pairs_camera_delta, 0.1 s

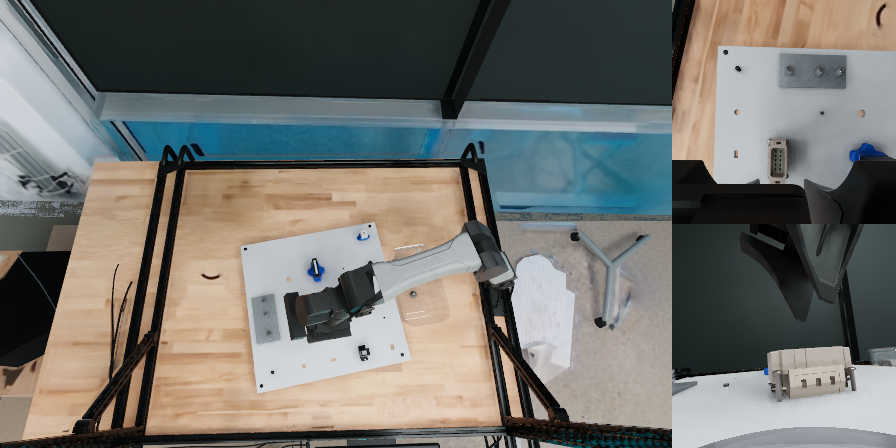R -7 227 943, -37 44 82, -22 -90 38, 53. Camera 1063, 2 -41 -91

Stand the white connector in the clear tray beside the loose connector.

position x=+6 y=+4 z=-2 rotation rx=+0.0 ry=+1.6 rz=-0.2
